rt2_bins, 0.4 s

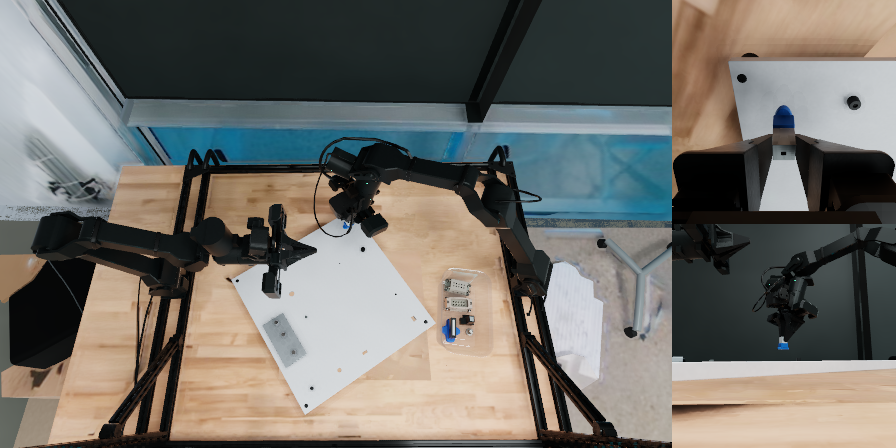R 457 -154 95, 26 16 -95, -55 84 0, 16. Camera 478 300 1028, 2 -43 -90, -100 -1 -1

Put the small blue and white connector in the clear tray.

0 111 144 145 128 128 128 247
